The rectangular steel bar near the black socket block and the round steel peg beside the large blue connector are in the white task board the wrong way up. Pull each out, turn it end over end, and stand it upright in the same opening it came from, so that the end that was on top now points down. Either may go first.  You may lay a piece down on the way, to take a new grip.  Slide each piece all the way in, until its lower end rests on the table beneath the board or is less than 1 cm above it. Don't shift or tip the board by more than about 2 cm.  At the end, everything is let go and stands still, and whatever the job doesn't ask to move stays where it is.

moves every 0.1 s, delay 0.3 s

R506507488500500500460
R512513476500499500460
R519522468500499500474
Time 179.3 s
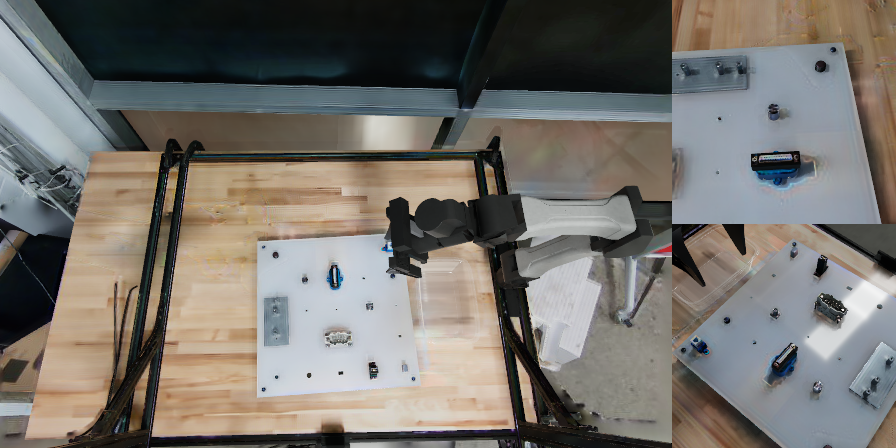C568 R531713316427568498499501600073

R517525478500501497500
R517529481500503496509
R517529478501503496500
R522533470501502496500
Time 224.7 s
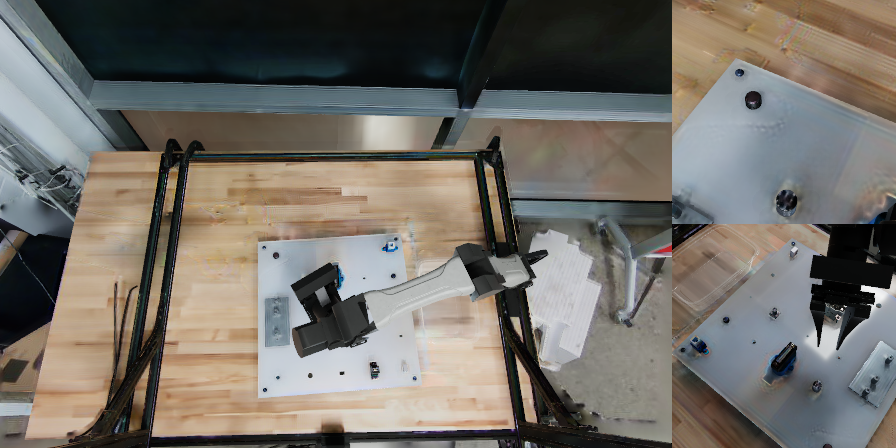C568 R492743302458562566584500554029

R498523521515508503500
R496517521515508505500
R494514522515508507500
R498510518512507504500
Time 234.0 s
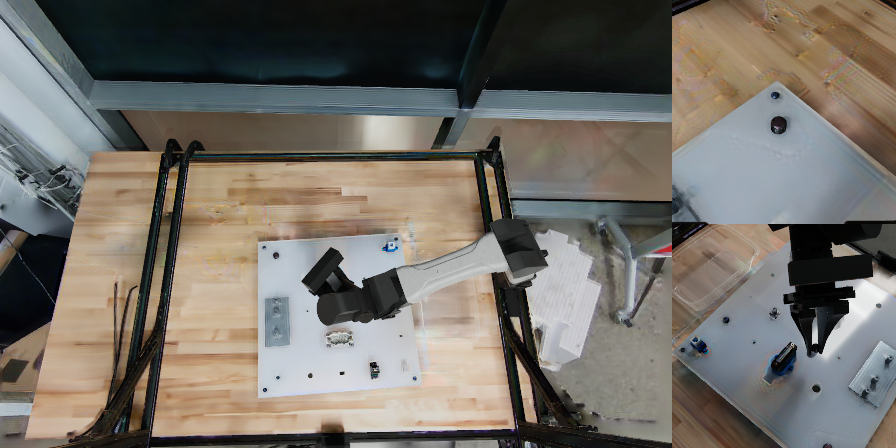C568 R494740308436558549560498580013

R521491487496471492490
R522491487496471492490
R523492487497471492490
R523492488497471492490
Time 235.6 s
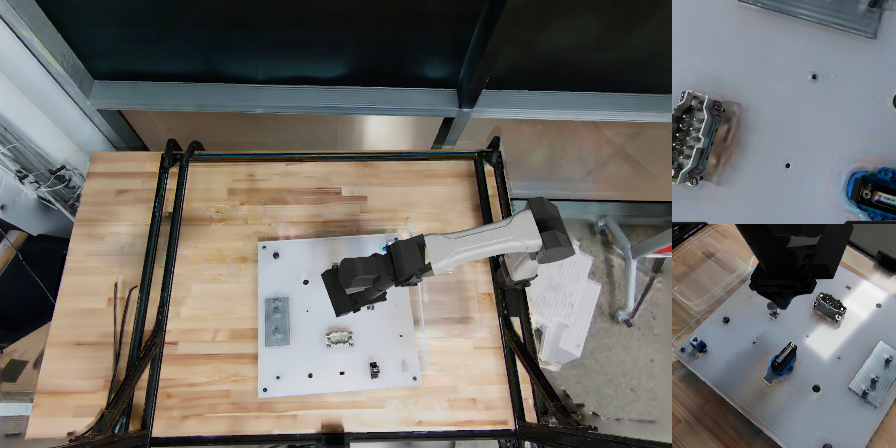C568 R518741298459590483461500592013

R510499491506473494490
R509498489506473495490
R509499490507473495490
R509500491508474495490
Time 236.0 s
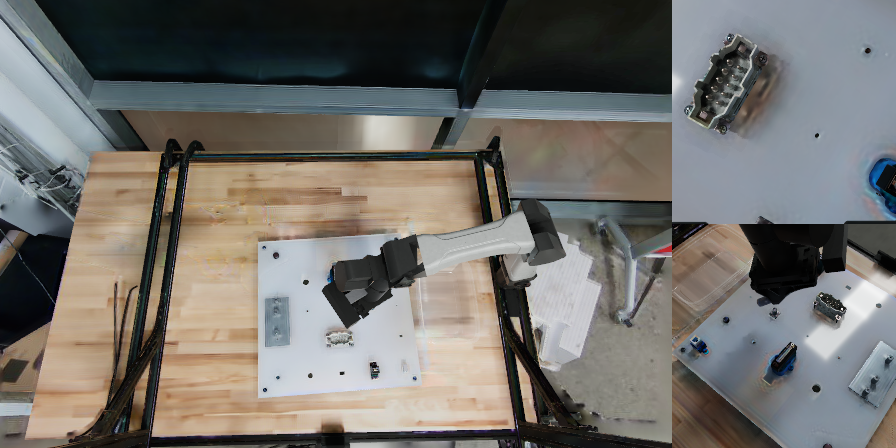C568 R523742298475595481441501580013

R509502493510474495490
R508502495511475496490
R508503498513476496490
R507503499514476497490
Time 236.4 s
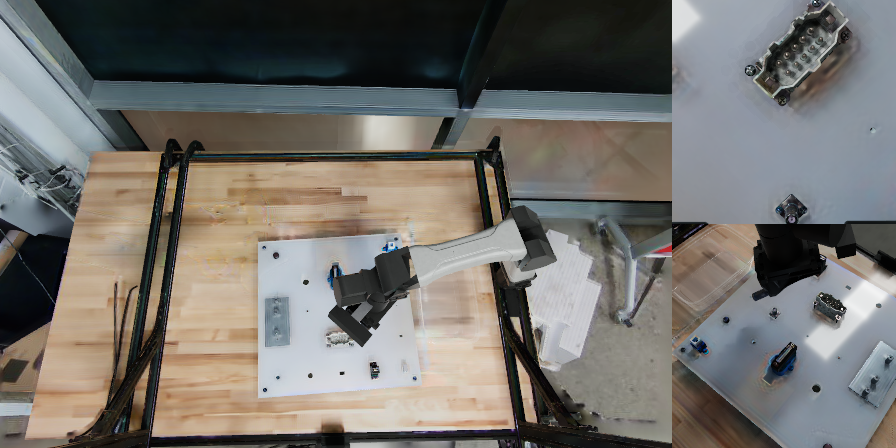C568 R528743295490598483422503563013

R507503500515476498490
R507503501515477498490
R508503502516477498490
R511506503517477497490
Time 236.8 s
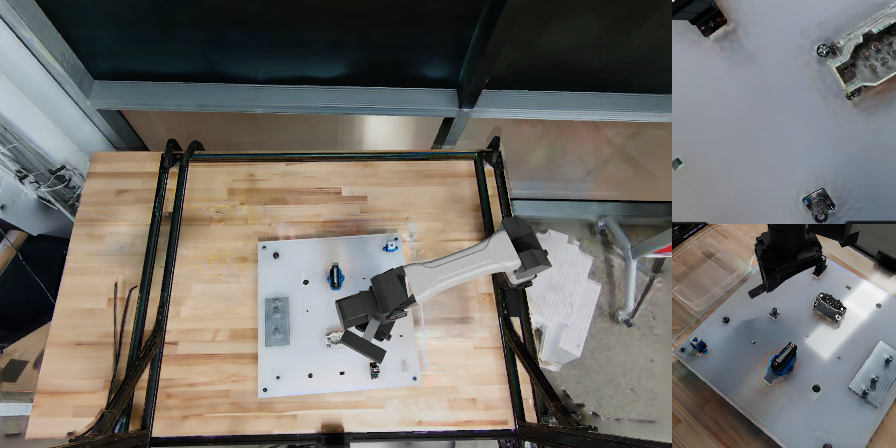C568 R533746294501600495410503543013

R512511504518477497490
R514515506519478497490
R510520507518480498490
R505521506516482499490
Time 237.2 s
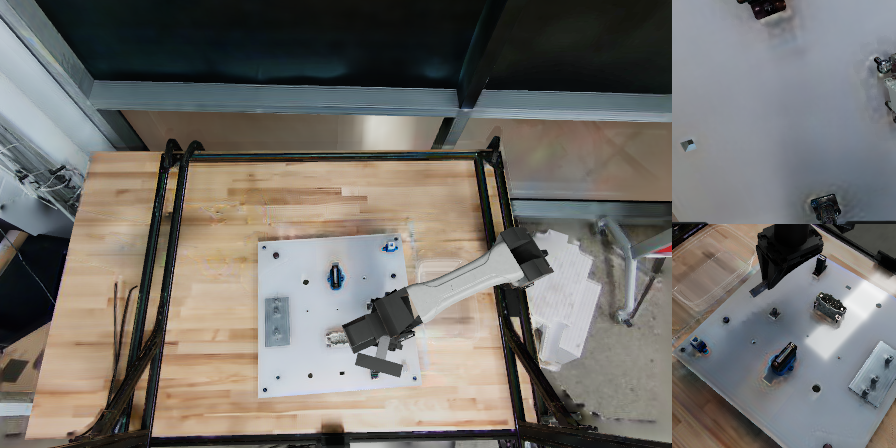C568 R534746293501600509402499522013

R503518506513486499490
R503515506511489499490
R502512505508492500490
R502511504506493500490
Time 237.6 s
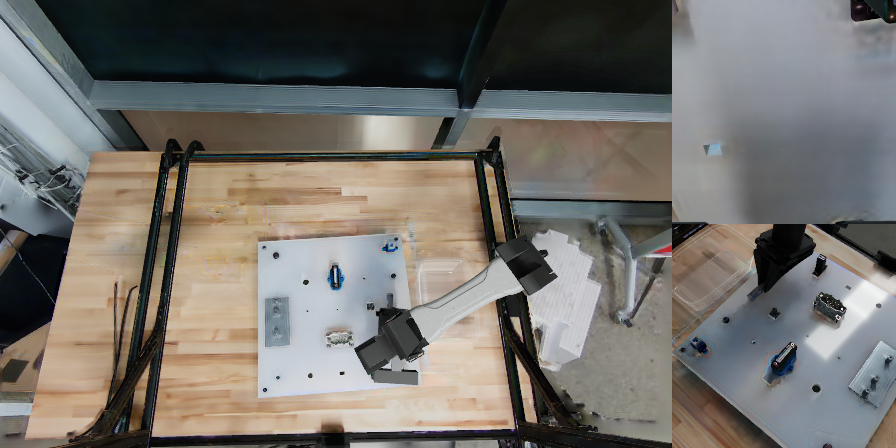C568 R537753293500597525400500503013

R504511503506494499490
R504508502505495499490
R504509502504496499490
R504509502502497499490
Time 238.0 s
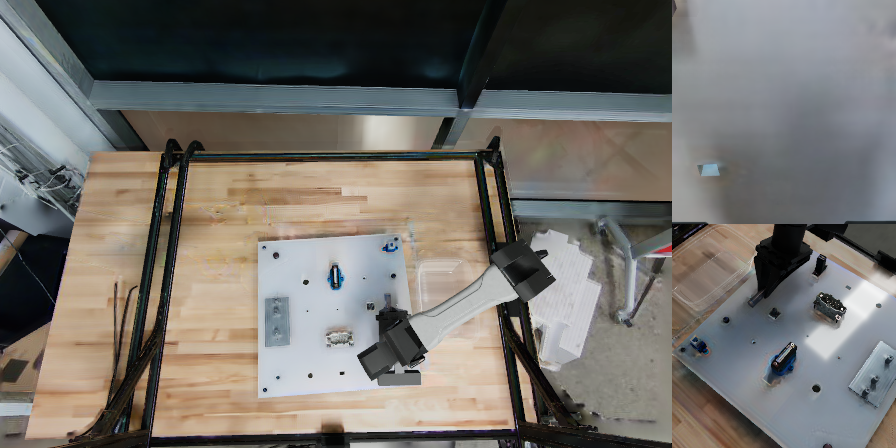C568 R537756294498595531400499496013

R504510502502498499490
R505508502502498498490
R505505502502498498490
R505503502502498499490
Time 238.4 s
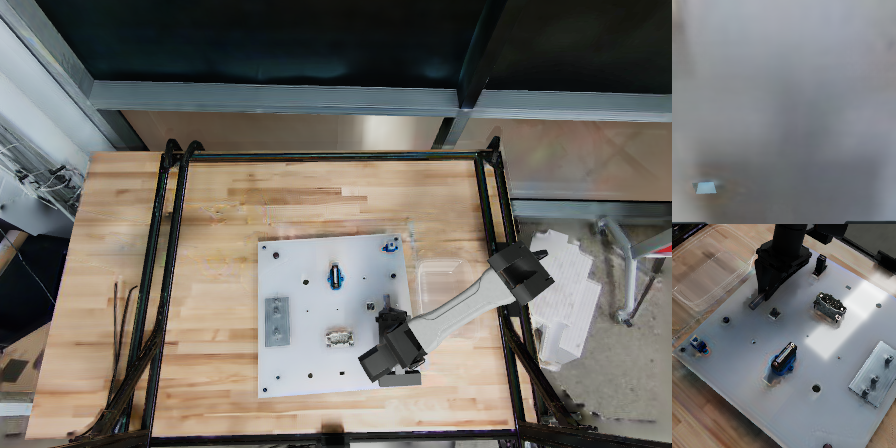C568 R537758294497594533400499494013

R505503501
R505503502
R505502501
R504502501
R504502501
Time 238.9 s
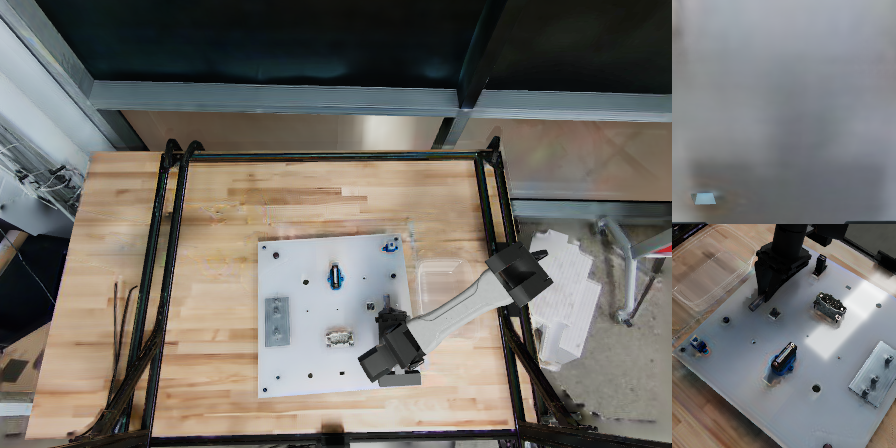C568 R537759295497594534400499494013

R504502501500500498529
R504502501499501498529
R504502501499501498526
R506502500498501497505
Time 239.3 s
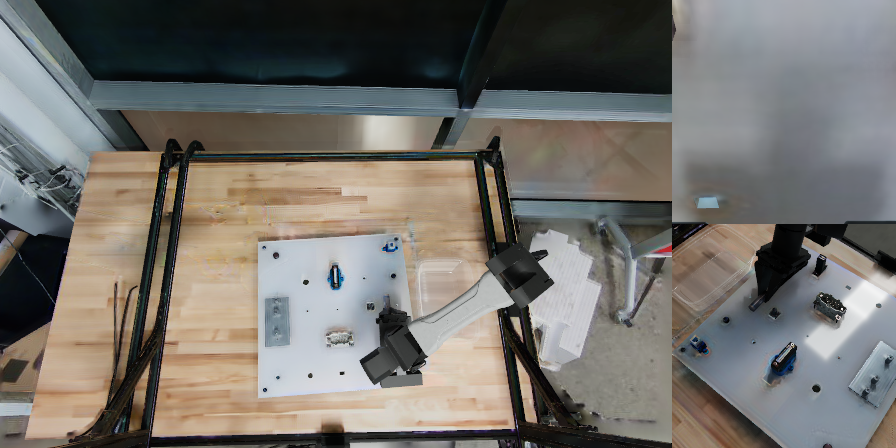C568 R537760295496593535400499491014

R506503500498502497500
R505502500498502498500
R505502500
R505502499
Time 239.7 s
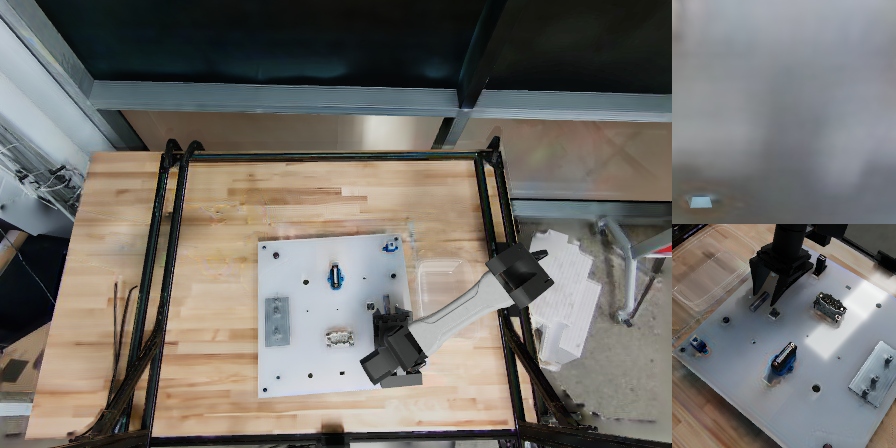C568 R536759295494593536400498490042

R505502499
R505502499
R505502499
R504500499
R504497499
R503493499
R501488498
R496483499493501501500
R492479499487501502500
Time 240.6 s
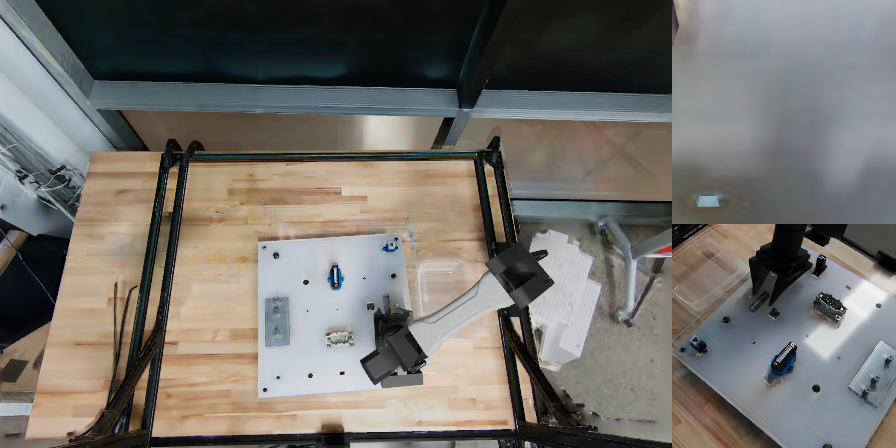C568 R537759295495593536400499490041

R488476501481500503500
R487474502478499503500
R488475502477498503500
R490478502476497502500
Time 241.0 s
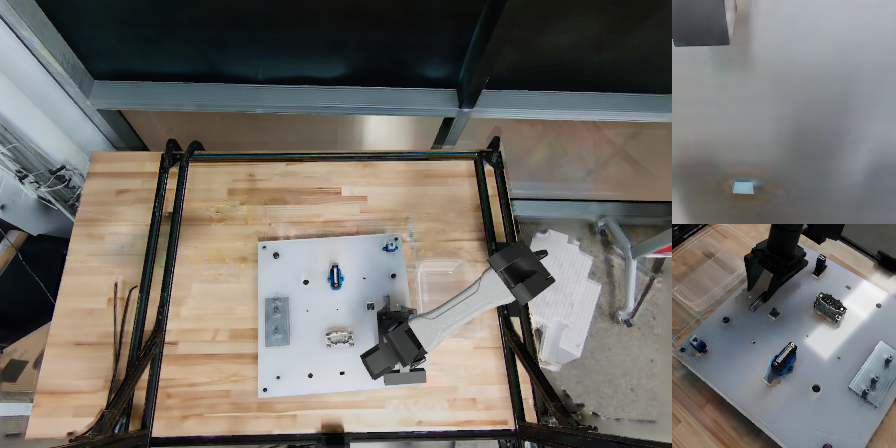C568 R540758295503595530400505493042

R492484500483519503500
R493488498490542504500
R491489495496560506500
R489491495499571506500
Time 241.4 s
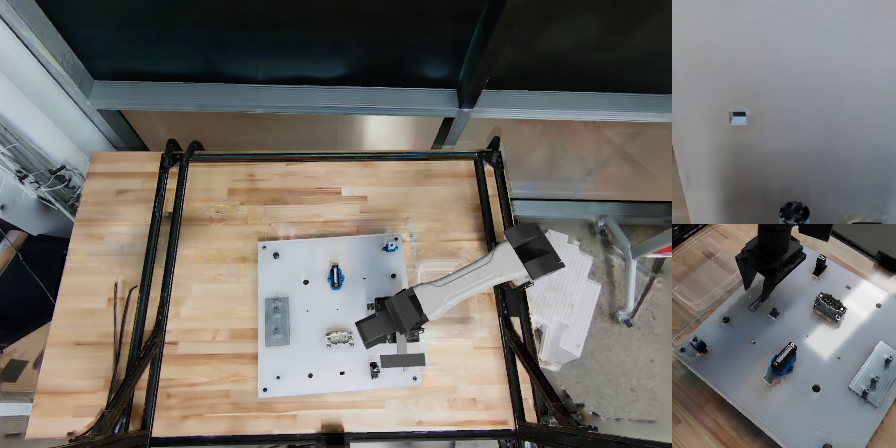C568 R539753298504600509400505496042

R491494497501576505500
R491494498502579504500
R491493498502580504500
R489493497502580504500
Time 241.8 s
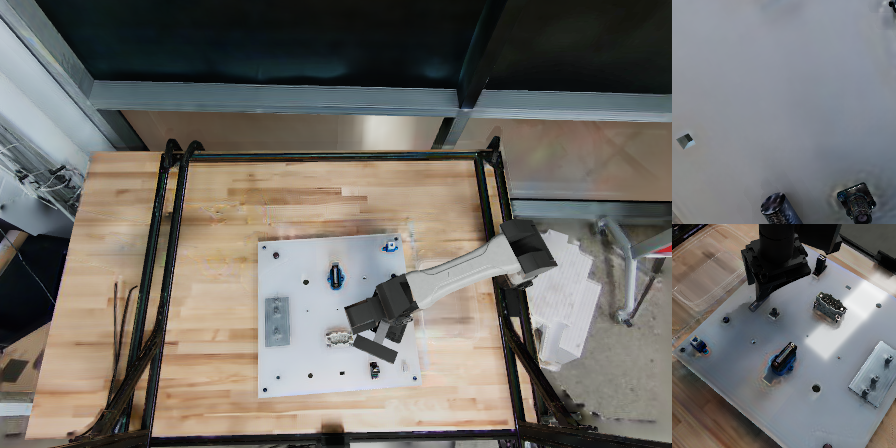C568 R539752298505600501412504548042

R489493496503580504500
R487494496503580504500
R487495496503580504500
R488495498503580503500
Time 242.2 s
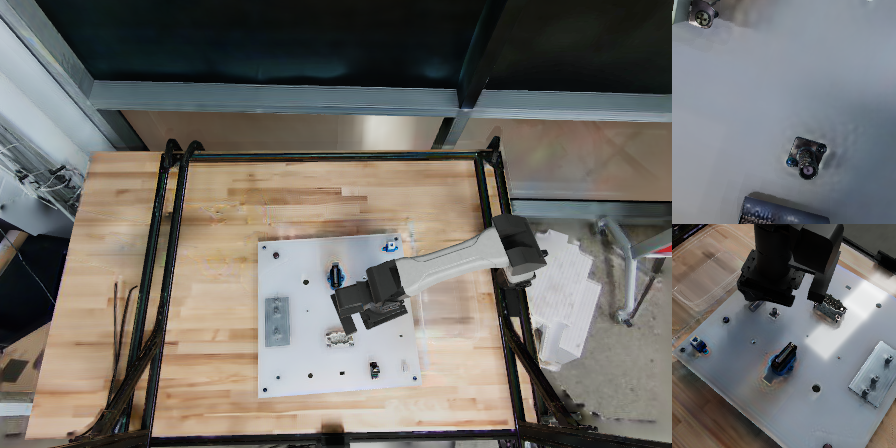C568 R540752299506600500471502596042

R490494499503580503500
R487490499504581506500
R485487499504581507500
R484487500504581507500
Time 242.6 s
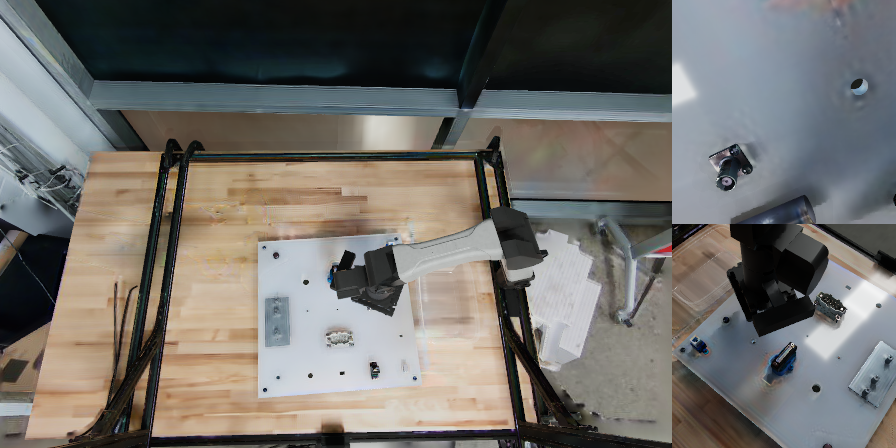C568 R542753298509600500546496589042

R484485503497559505500
R483482505489537504500
R484480506484519504500
R487479504481509504500
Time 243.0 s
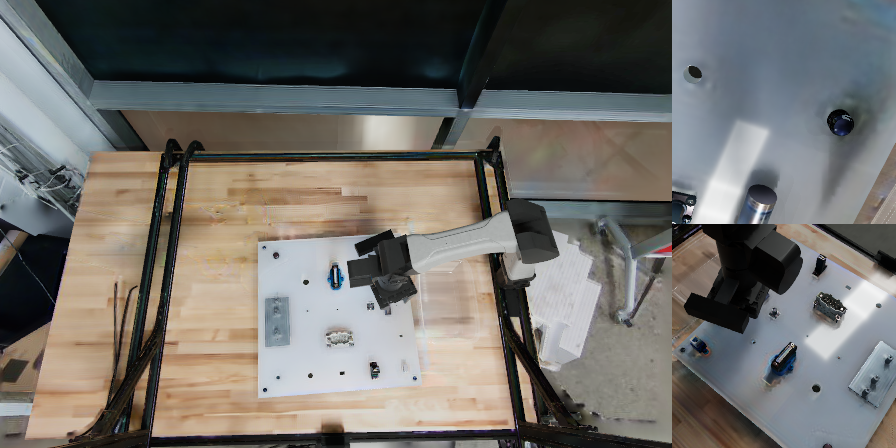C568 R543753297508600498594493532042

R490477501479503505500
R492477501478500505500
R492481500485498505500
R493487499492497505500
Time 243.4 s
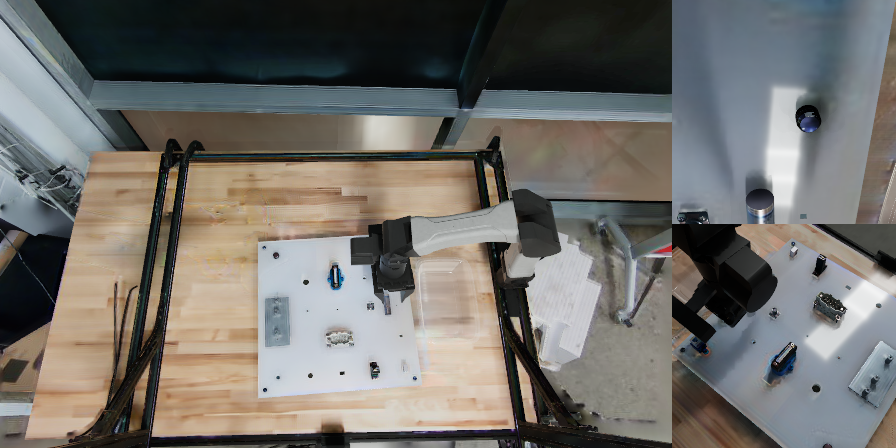C568 R540750298507598481600494508042

R492491499497497505500
R492493501500498505500
R492495503501499504500
R492495504502499504500
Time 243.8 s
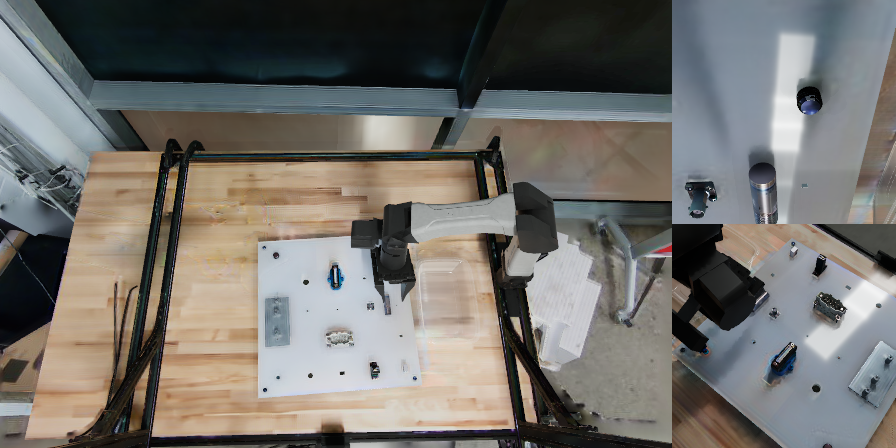C568 R540746297506593465600496507042

R492495504502499504500
R492496504502499504500
R495498504502500502500
R498500503
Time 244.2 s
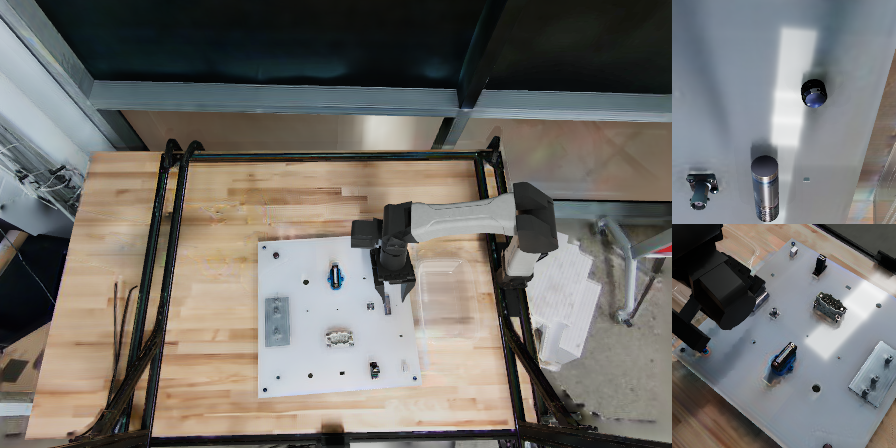C568 R540746297505593464600498508042

R499501503
R499501502
hold
hold
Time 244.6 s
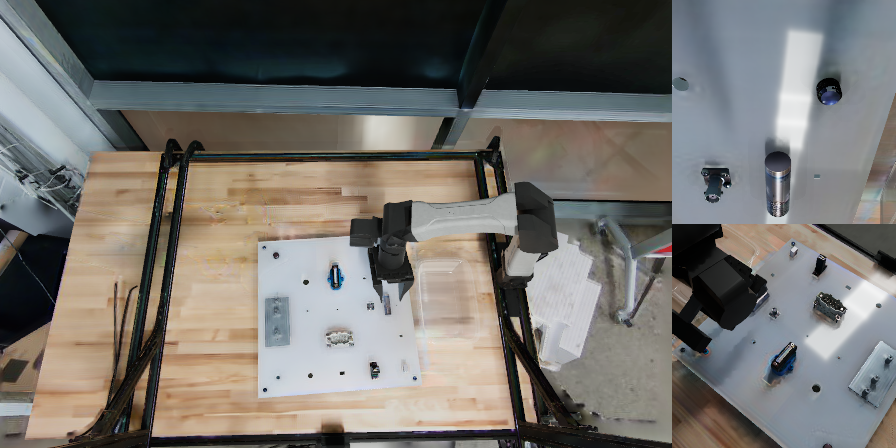C568 R539745297504593464600500509042

hold
hold
R500509501
R499518503
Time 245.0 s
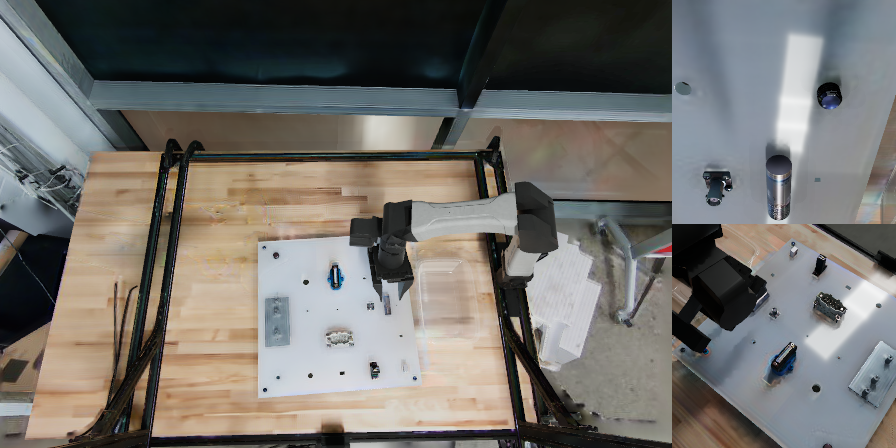C568 R538745298503594465600500509042

R500526503
R506531503500500496500
R510526501499499495500
R509522500499499497500
R508520500
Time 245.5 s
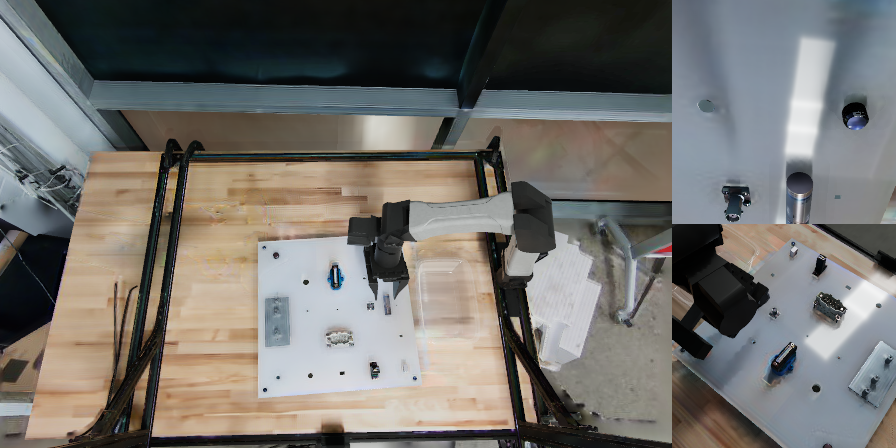C568 R536748299500594466600503508042

R509518499499499497500
R510517499499499496500
R509516498499499497500
R509515498499499497500
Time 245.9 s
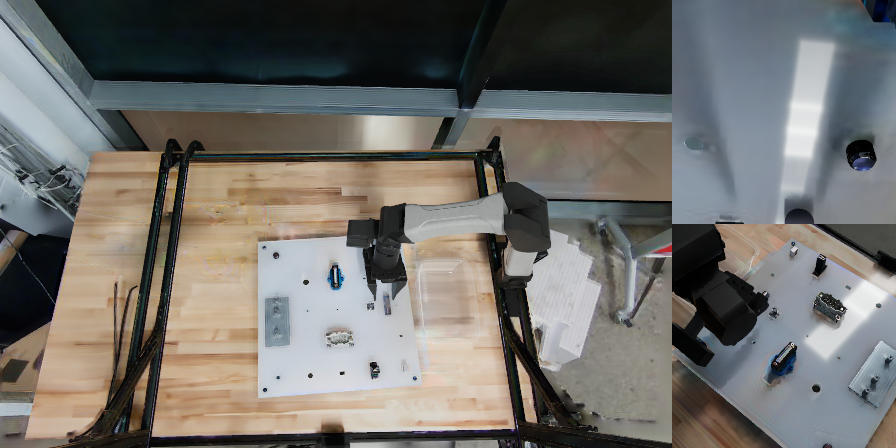C568 R536753300500594466600503508042

R509516498499499497500
R509517498499499497500
R510516498499499496500
R510513498499499496500
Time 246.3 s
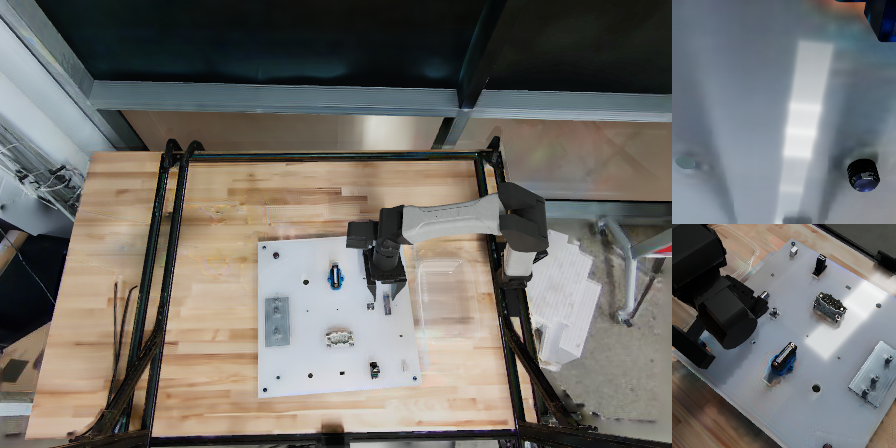C568 R536756300500594466600503508042

R509510498499499497500
R509509498
R509509498
R510508498499499497500
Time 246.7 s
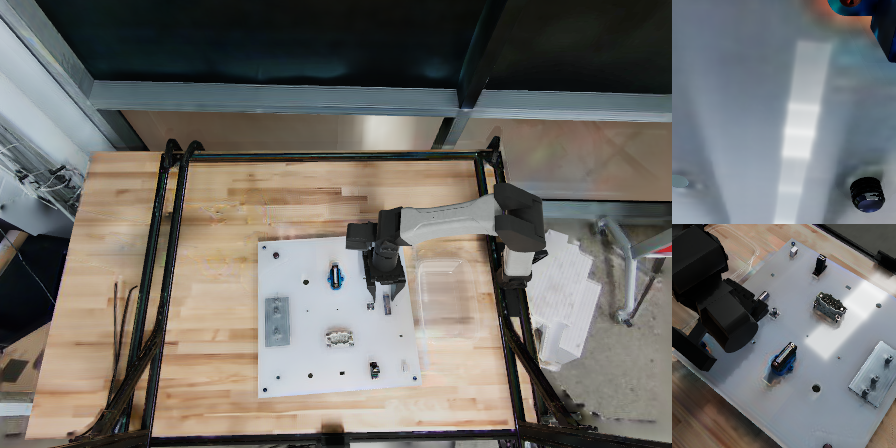C568 R536758300501594466600502508042

R507506498
R504503499
R502502499
hold
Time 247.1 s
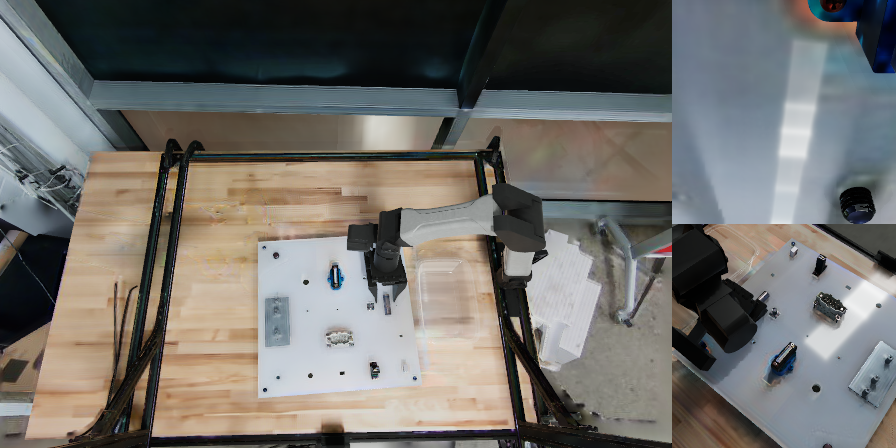C568 R537759300503594465600500508042

hold
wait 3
R501501499500500500460
R501501499500500500460
R499498500501500500473
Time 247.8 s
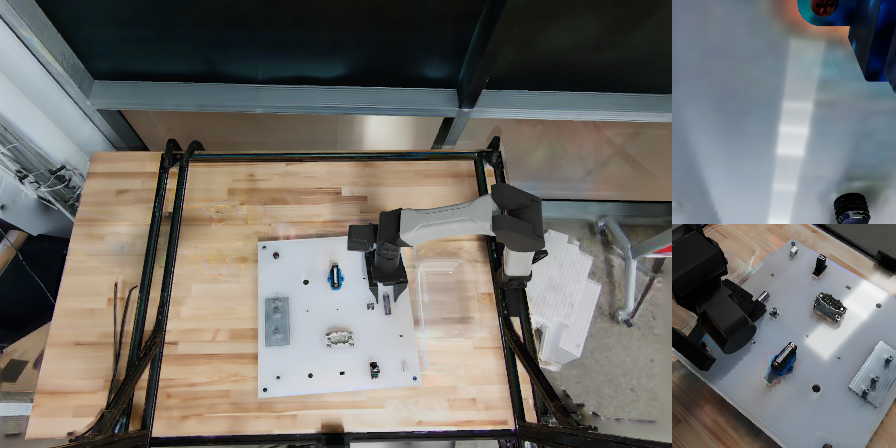C568 R538760300503594465600500509042

R499498501501500500487
R499498501501501500487
R499498501501500500487
R499498501
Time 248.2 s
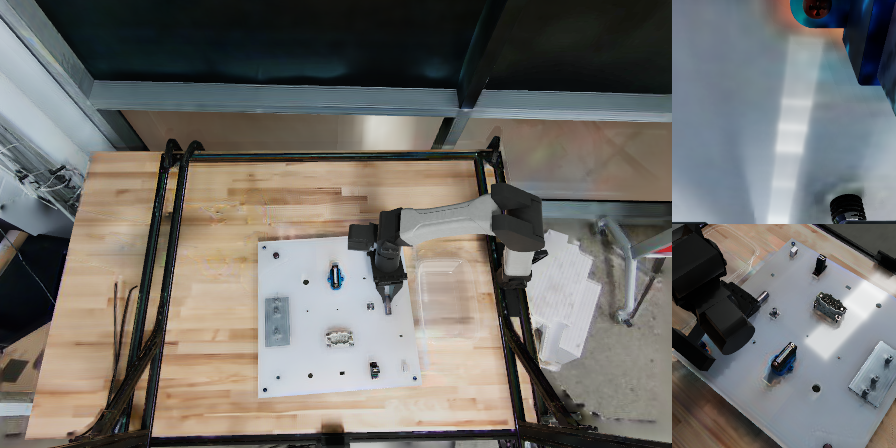C568 R538760300504593464600500509014

R499498501
R499498501
R499498501
R498498501
R498498501
R498498501
R498498502
R497498502
R497498501
R497498500
R497498500
R498498500
R498499499
R498499498
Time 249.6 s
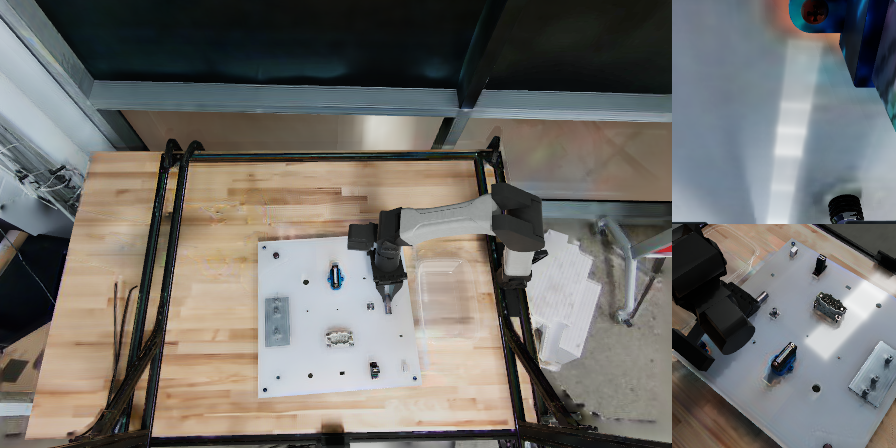C568 R538760300504594465600499509014

R499499499
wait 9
R499495500
R499491501501500500490
R498481501508499502490
R499473502515498503490
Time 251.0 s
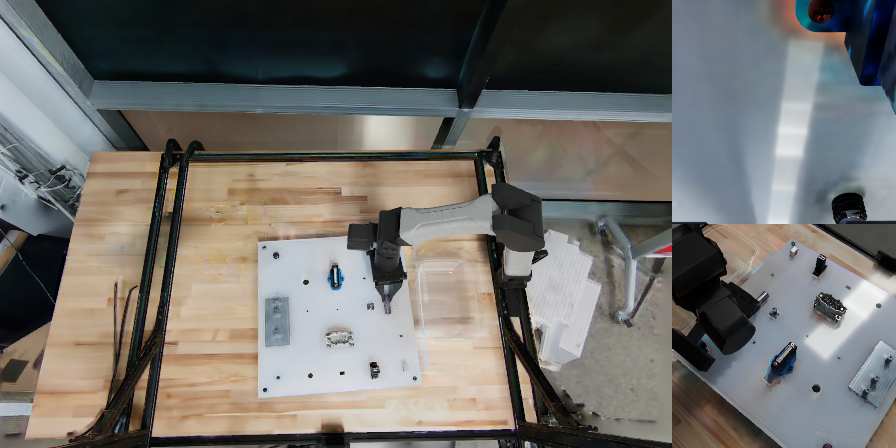C568 R538759300503594465600500509013

R495468503521495506490
R490465503525493509490
R484472504526490511490
R483480505526488511490
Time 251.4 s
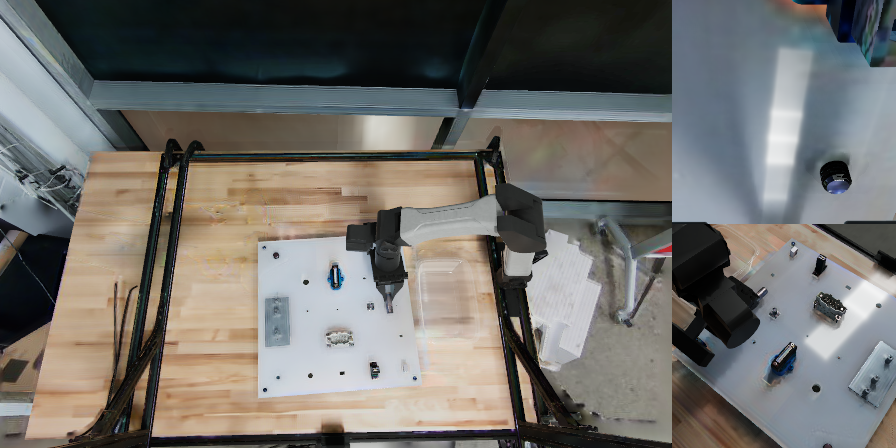C568 R539755300507595471599496511013

R482485505525487511490
R482488506525486511490
R482491506524485511490
R483494506524484510490
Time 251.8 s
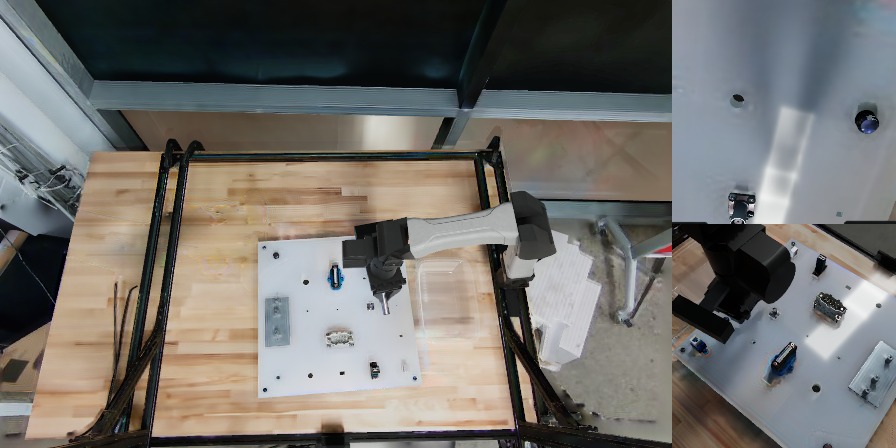C568 R534746298500600493597502523013

R481495506524484511490
R479494505524484512490
R477492506524485513490
R476491507524485513490
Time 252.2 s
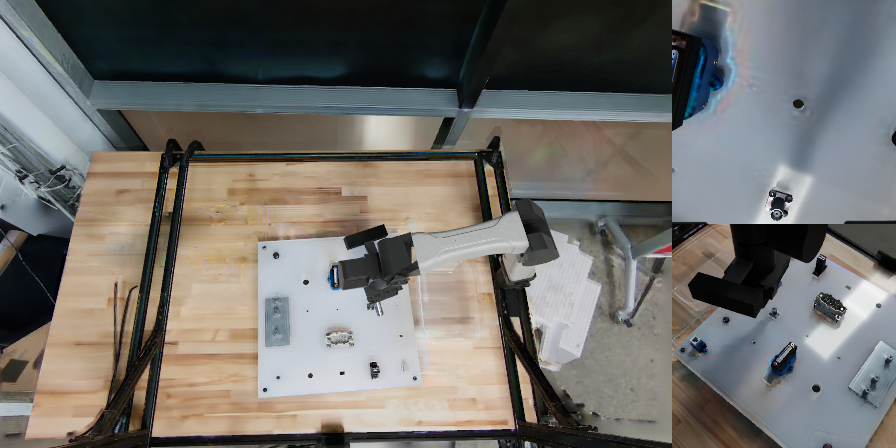C568 R528742297488599511592507538013

R473492510525486513490
R471492512526487513490
R469494515528489512490
R468495518529490512490
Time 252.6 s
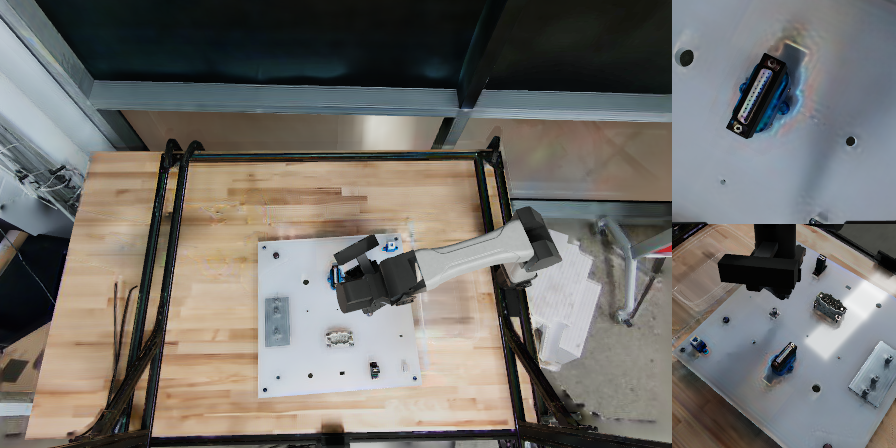C568 R521740297471592527583510554013

R465497522530492510490
R465499527532495508490
R466502531533497505490
R465501531533498504490
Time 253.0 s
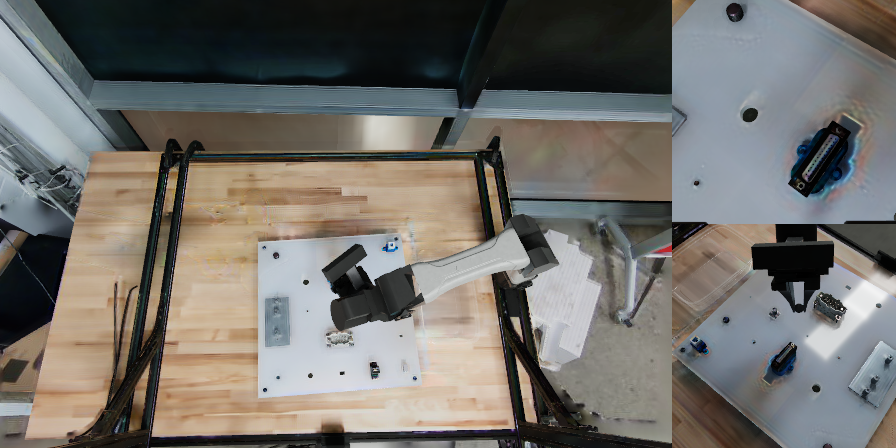C568 R509739299454579541575509566013

R476497525526499502490
R477495526525500502490
R475494526524500502490
R475495524523500502490
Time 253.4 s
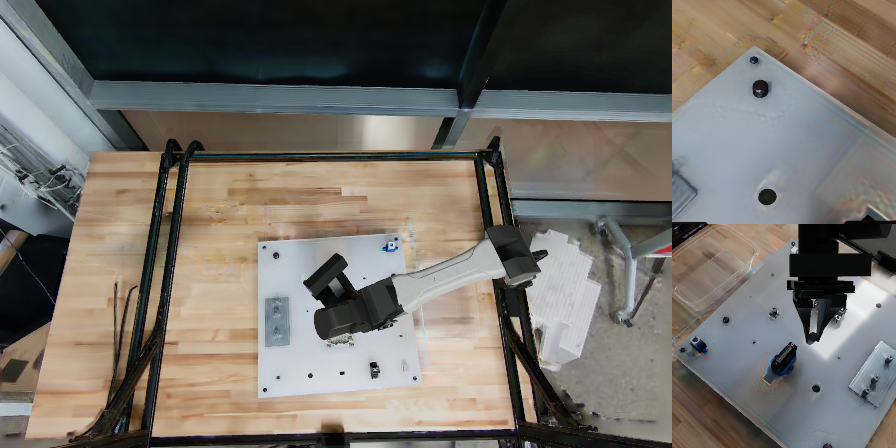C568 R497742305447563557571496570013

R484502520521503497490
R489506518519506494490
R491506515515507495490
R493504512512506497490
